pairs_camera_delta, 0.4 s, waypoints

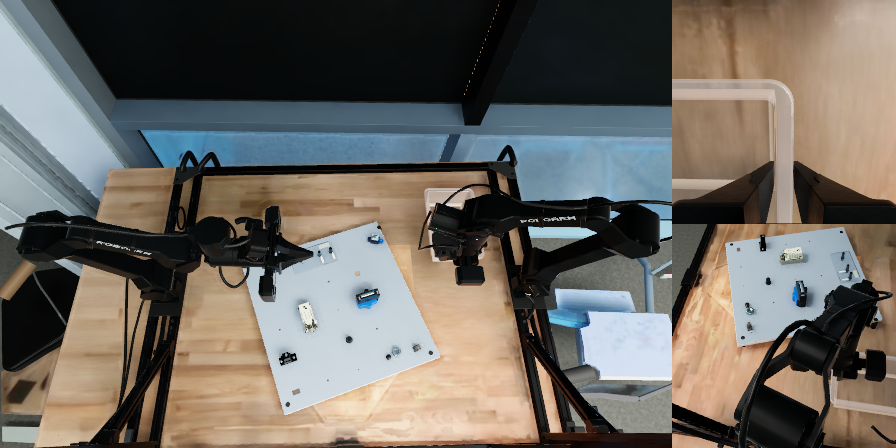R 310 84 1060, 0 43 90, 0 90 -43, 13. Camera 1047, 0 -44 -90

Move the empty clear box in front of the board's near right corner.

position x=+1 y=+1 z=+0 rotation rx=-0.7 ry=+0.2 rz=-0.5 grip=+19
